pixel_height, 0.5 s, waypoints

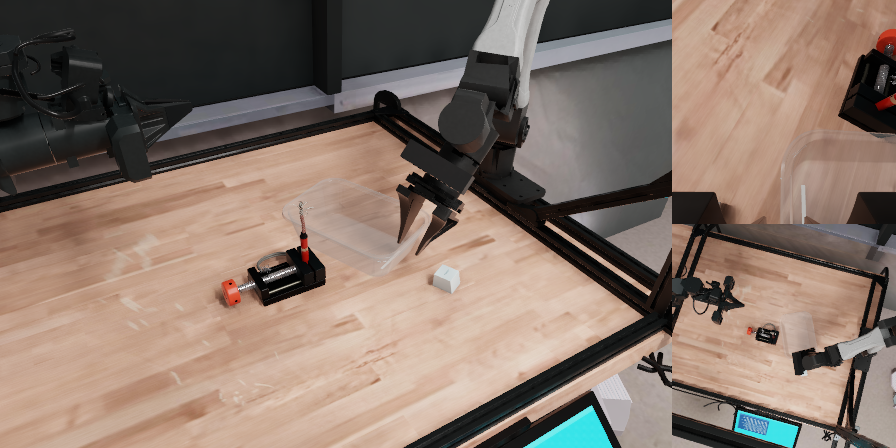R 115 497 642, -52 76 -38, -78 -25 57, 30. Camera 545, 0 59 81, 100 0 0

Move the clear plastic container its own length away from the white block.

R404225063501500500470
